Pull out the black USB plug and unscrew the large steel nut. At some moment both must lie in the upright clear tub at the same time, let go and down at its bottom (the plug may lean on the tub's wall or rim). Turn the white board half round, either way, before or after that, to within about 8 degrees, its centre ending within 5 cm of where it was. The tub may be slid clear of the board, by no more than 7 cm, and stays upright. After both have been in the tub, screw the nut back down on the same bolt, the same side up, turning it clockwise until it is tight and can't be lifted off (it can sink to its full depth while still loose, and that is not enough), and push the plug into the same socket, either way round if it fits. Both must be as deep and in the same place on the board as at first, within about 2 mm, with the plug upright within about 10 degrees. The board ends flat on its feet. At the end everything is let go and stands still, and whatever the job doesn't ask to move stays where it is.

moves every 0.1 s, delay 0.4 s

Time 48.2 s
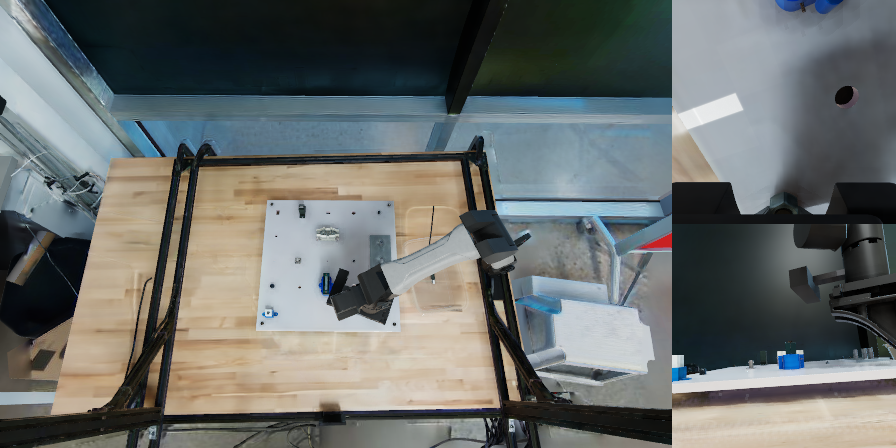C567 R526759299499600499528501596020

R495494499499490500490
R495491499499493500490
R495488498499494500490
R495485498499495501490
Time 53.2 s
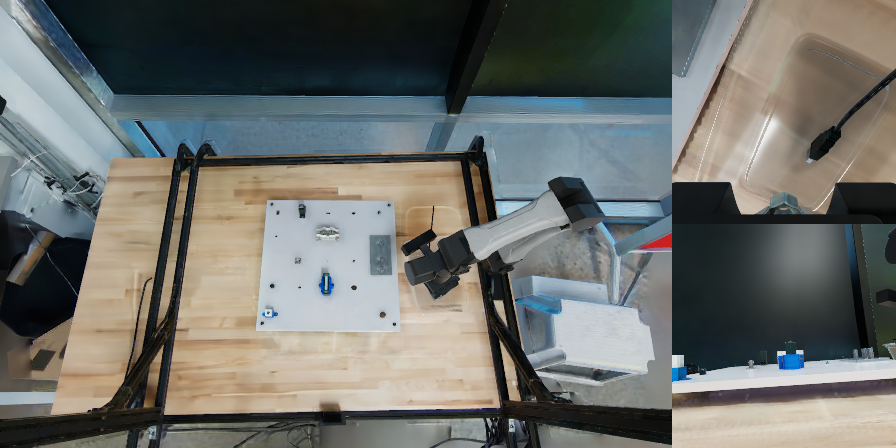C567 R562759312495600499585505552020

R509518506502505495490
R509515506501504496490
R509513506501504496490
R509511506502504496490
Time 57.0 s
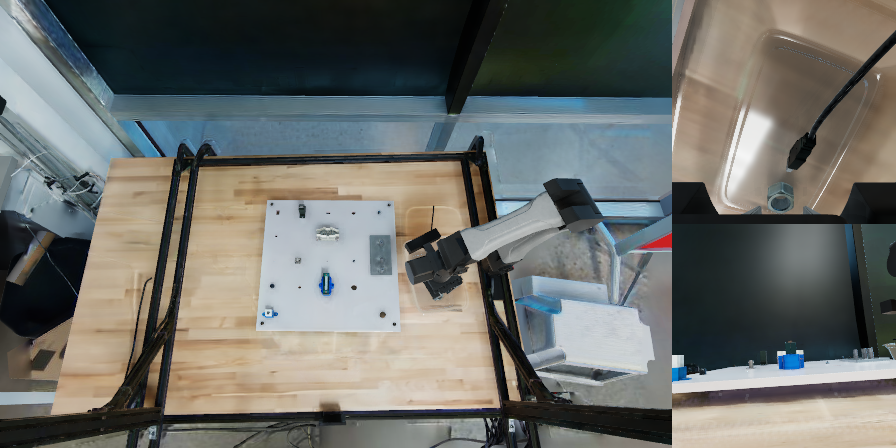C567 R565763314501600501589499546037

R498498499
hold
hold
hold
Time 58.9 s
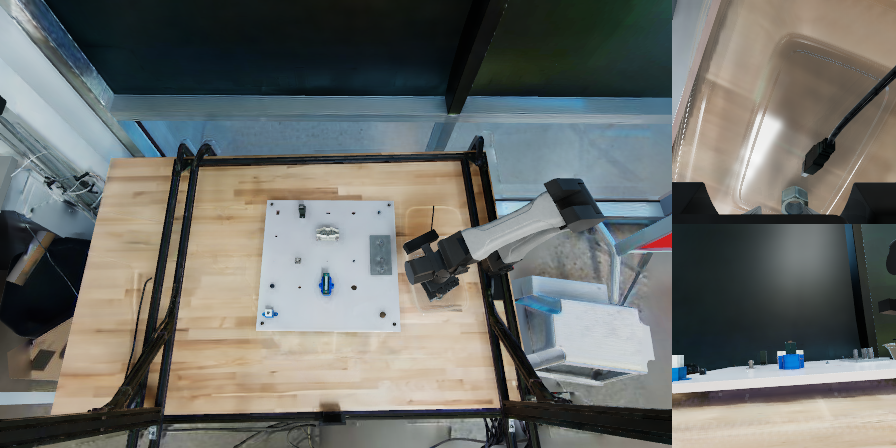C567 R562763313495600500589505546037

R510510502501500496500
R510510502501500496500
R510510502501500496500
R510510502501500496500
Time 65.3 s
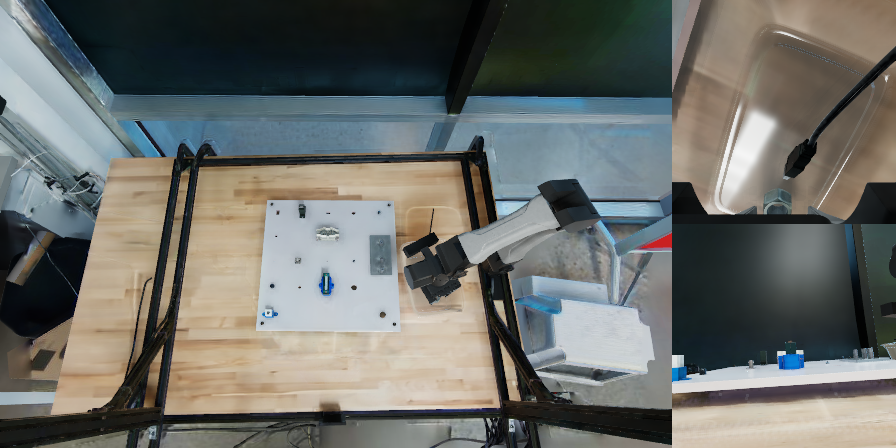C567 R563765312498600501588501547045

R500500500500500500472
R500500500500500500481
R500500500500500500481
R500500500500500500481
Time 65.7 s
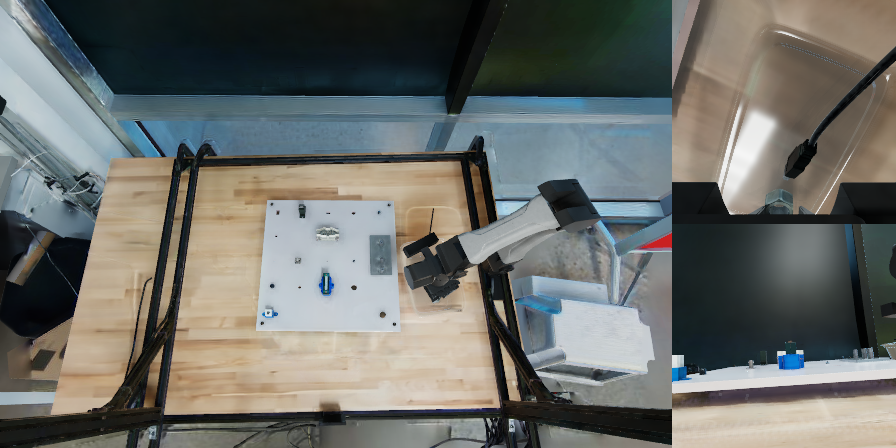C567 R563765312498600501588501547025

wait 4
R500481500500495500490
R500462500500489500490
R492448498500484502490
R480442494497481508490
R475455492497478508490
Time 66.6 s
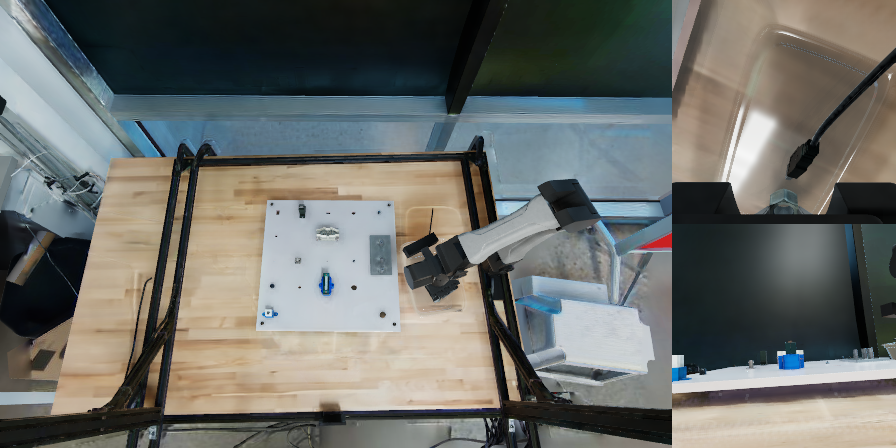C567 R564765312499600501588500547020

R475468492498476507490
R473482491499474504490
R473490490500473502490
R472493490500472502490
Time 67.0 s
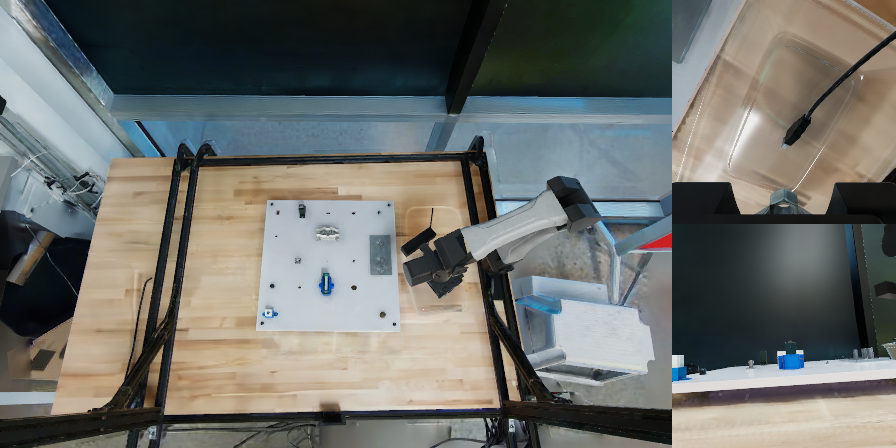C567 R565754313504600502582495557020

R471492490499472503490
R470492490499471503490
R469492489499471503490
R469493488499471503490
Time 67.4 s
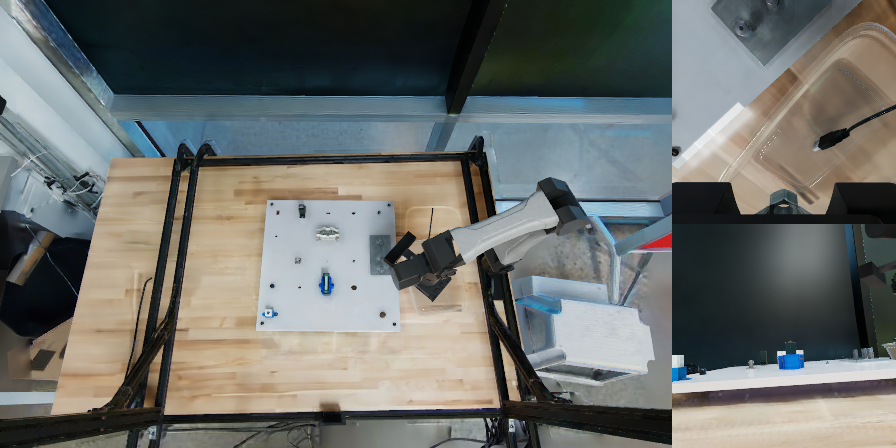C567 R557748310501600501567499574020

R470493489499471503490
R470493489499471503490
R470493489500471503490
R470493488500471502490
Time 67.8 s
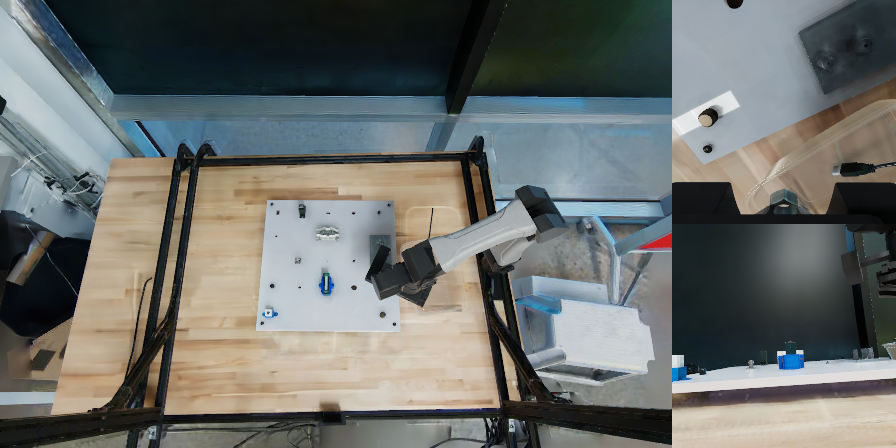C567 R547748307501600501542499591020

R470494488500471502490
R470495489499471502490
R472496490500472502490
R481495492500480502490
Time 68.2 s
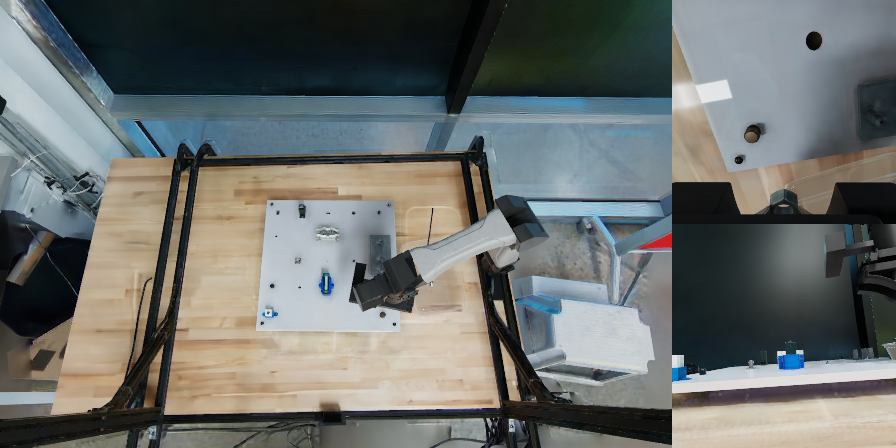C567 R538748304500600500516500599020

R486501494500485502490
R490505495499489502490
R491507494499492502490
R493507494499495502490
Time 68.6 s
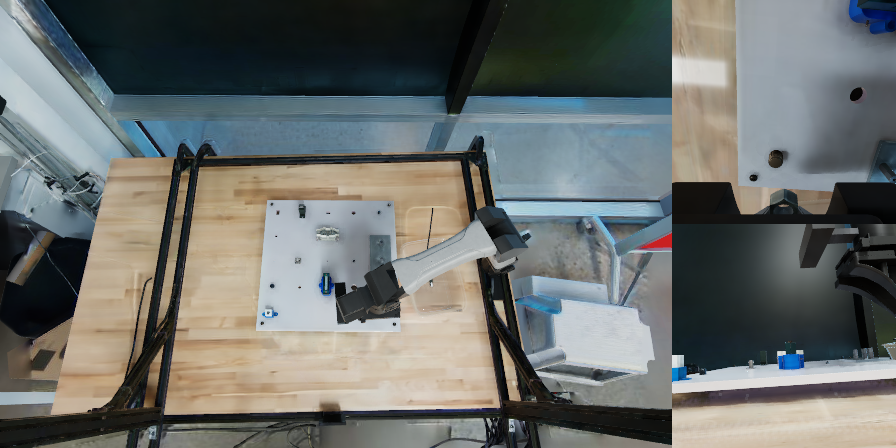C567 R530748302501600500490500599020

R496507495500497501490
R499509496
R501511497
R502512497
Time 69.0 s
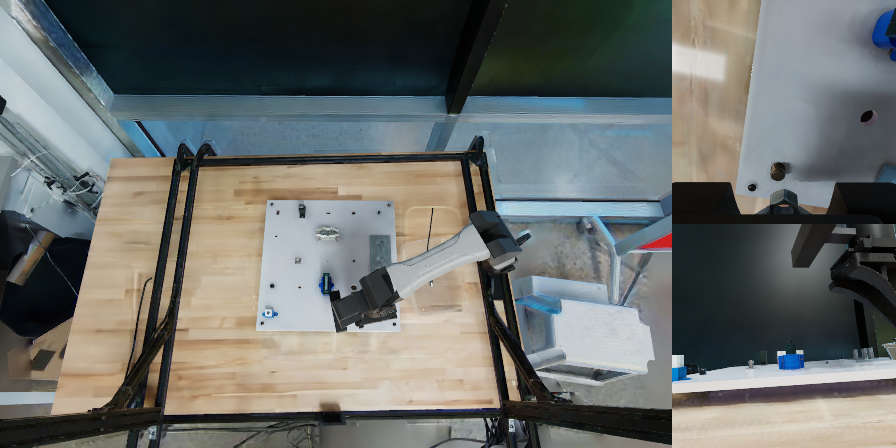C567 R528750301500600499480501598020

R502512497
R502509497
R502505497
R502503497
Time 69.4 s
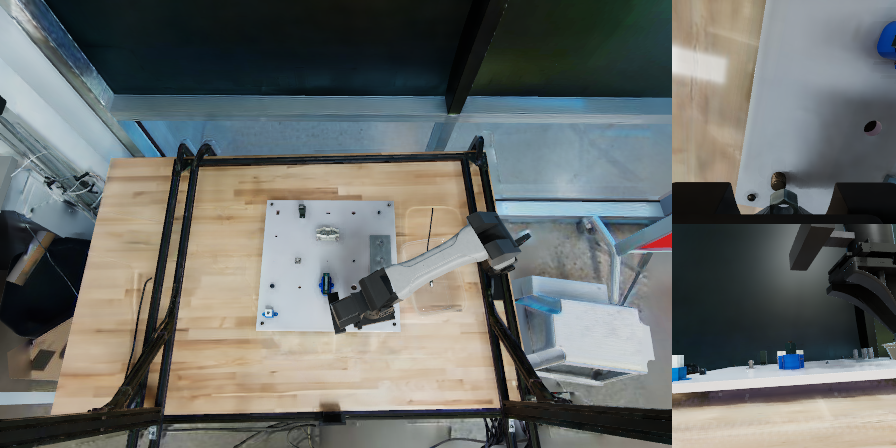C567 R527752301499600499479501598020

R501502497
R501502496
R501502496
R501502497
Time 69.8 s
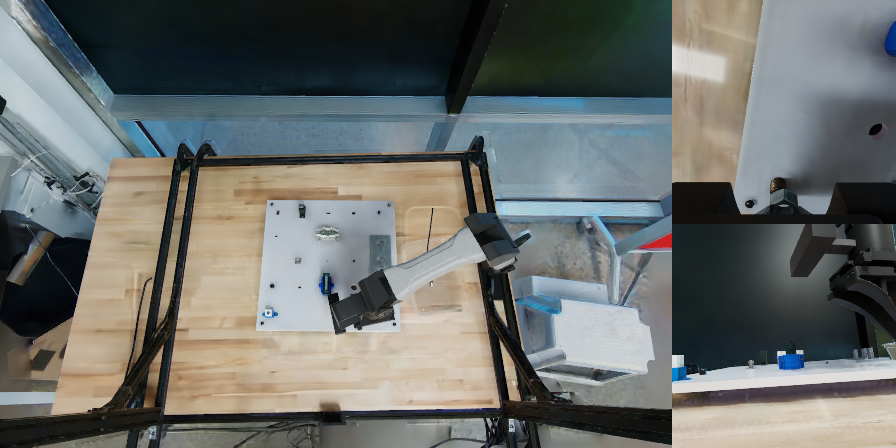C567 R527754301500600499479501598020

R500501498
hold
hold
hold
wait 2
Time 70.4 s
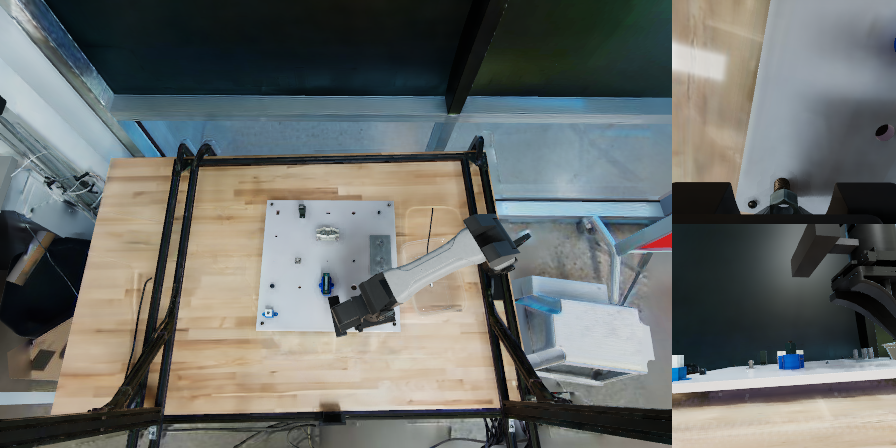C567 R527755300500600499478501597020

R499501500
hold
R500504501
R501506501
R502509501
R503510502
R503511502
R501508502
R502504502
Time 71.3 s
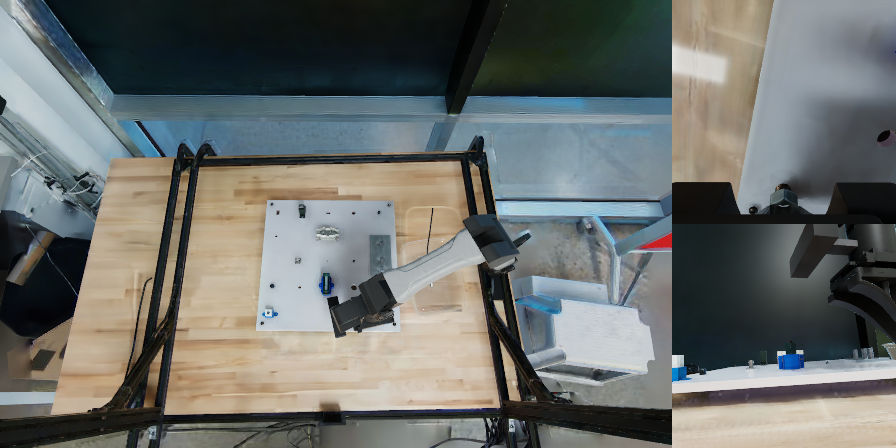C567 R527756300499600499478501597020

R501501502
R501501502
R501501502
R501501502
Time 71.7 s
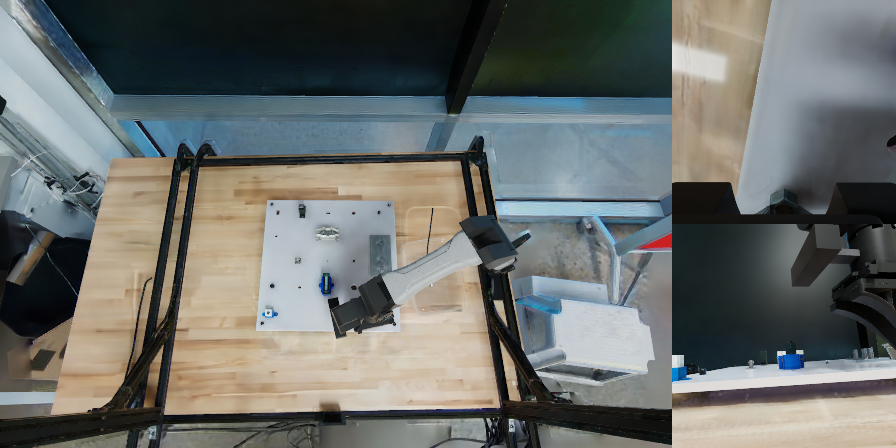C567 R527758300500600499478501597020

R501501502
R501501502
R501501502
R501501502
R501501502
R501501502
R501500502
R501501501500520500490
R502501501500539499490
R502501500499556499490
R502500500499565499490
R502500500499570499490
R502500501500572498490
R502500502500564497490
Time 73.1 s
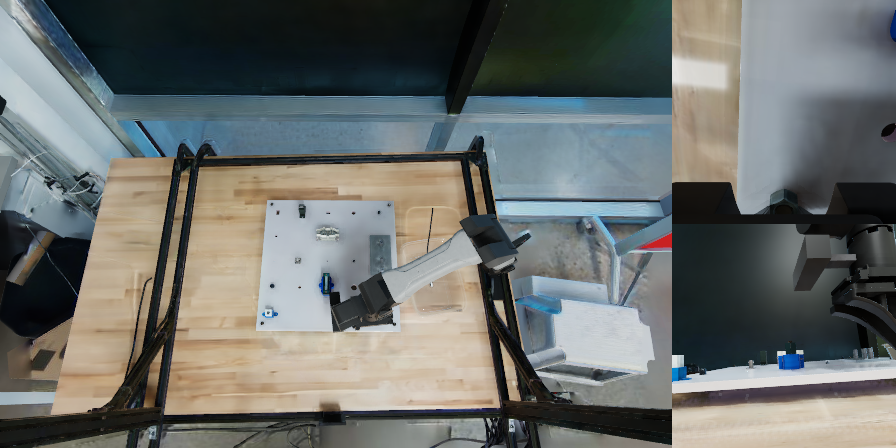C567 R527759299499600499496501600020

R501500502500557497490
R502500503501546497490
R502500503501539497490
R503500503501527498490
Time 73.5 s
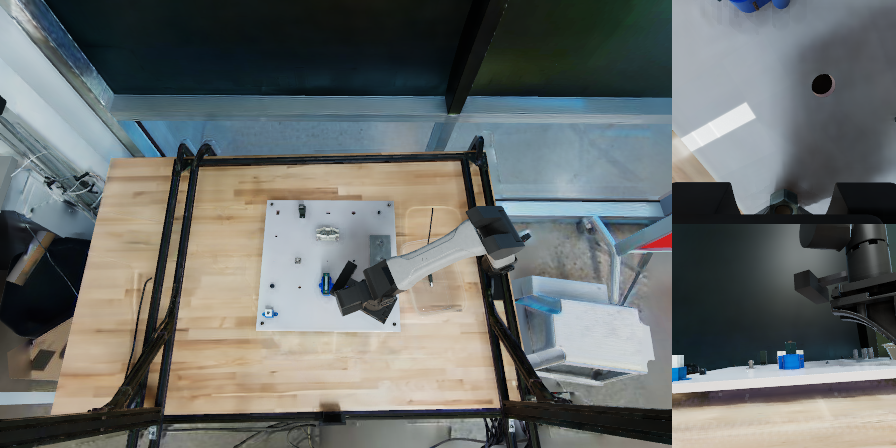C567 R526759299496600498550504587020

R503500504501518498490
R504500504501512498490
R504500504501510498490
R504500504501509498490
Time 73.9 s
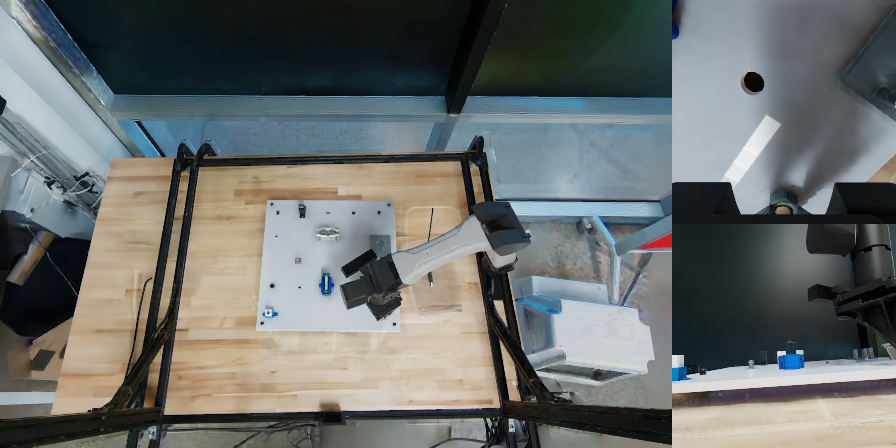C567 R525759299496600499585504553020

R504500504501509497490
R504500504501508498490
R503500504501506498490
R503500504501504498490
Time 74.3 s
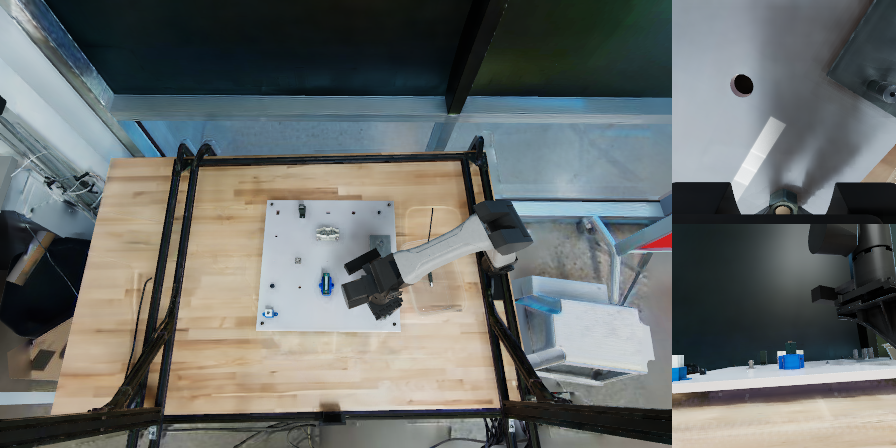C567 R525759299496600499587504548020

R503500504501502498490
R503500504
R503500504
R502500504
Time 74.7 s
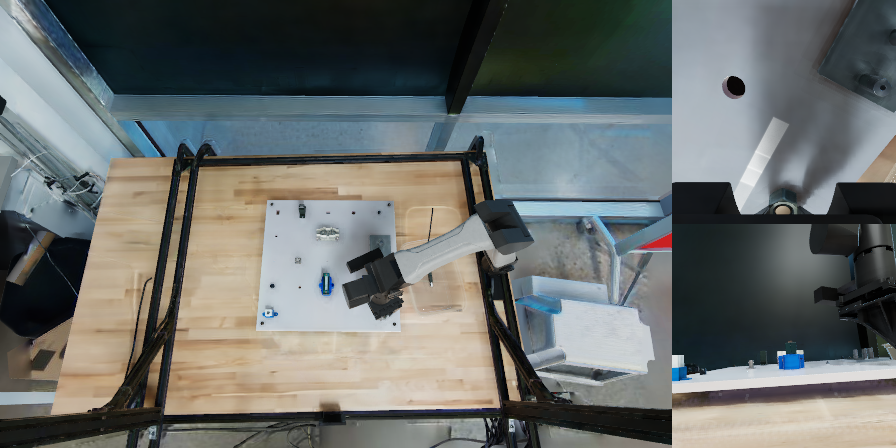C567 R525759299496600499590504544021

R501500503
hold
hold
hold
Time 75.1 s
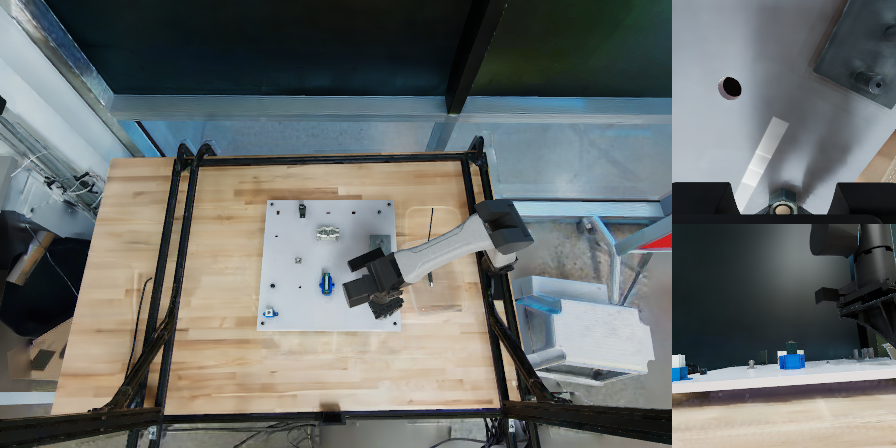C567 R526759299497600499591503542021

R499497501
R499495501
R498495500
R495495498
R495495497
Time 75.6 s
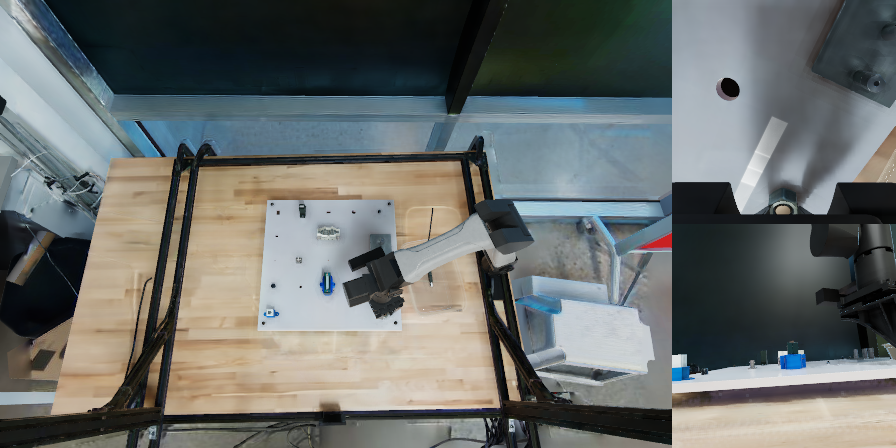C567 R526759299498600499591502541021

R494495497
R494495497
R495495497
R495495497
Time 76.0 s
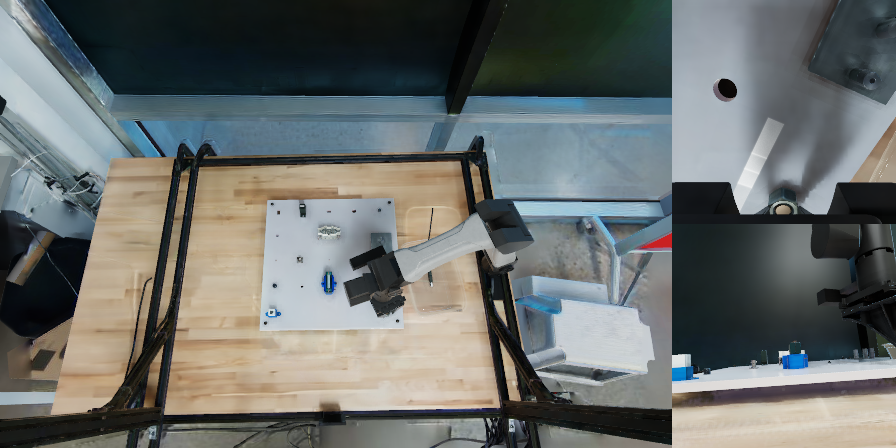C567 R527759300500600501591500541021

R494495497499499503490
R494495497
R494495497
R495495497
R494495497
R494495497
R494495497
R495496497
R496497498499500502514
R498499499499500502507
R498499499499500502516
R502503500500500501505
R502503500499500501505
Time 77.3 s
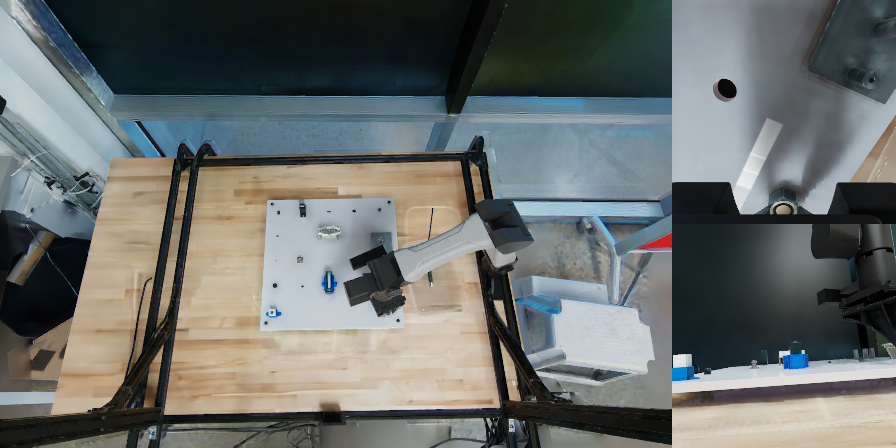C567 R528759301501600501591499541021

R503503500
R503504500
R504505500
R506505501
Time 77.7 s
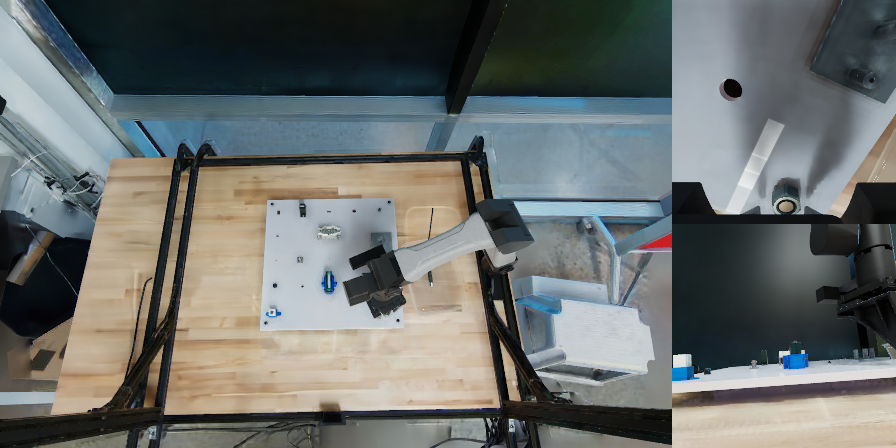C567 R527758301499600501591500541037

R508495502501500497500
R510485503501500495500
R512472506501503496500
R507461507499506501500
